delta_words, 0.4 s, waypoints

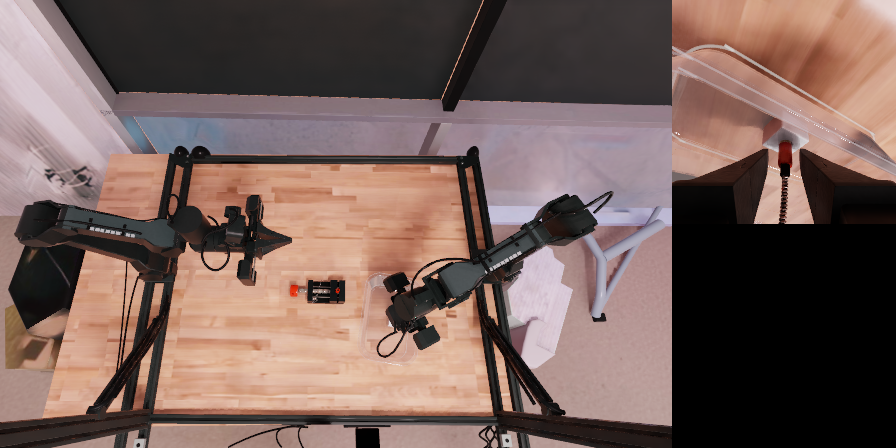R 200 1016 176, -36 92 -17, 43 0 -90, 25. Camera 1055, 4 92 40, 100 -4 0

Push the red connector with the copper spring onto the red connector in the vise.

R right 1 close 25
